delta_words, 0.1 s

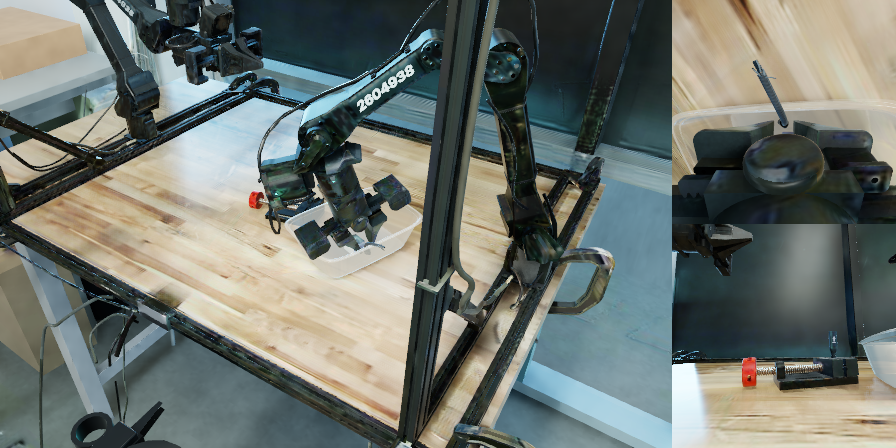R 48 560 726, 29 94 20, -86 35 -38, 19. Camera 601, 0 58 81, 100 0 0

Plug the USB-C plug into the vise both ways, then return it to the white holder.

R right 2 down 4 tipaway 0 open 2
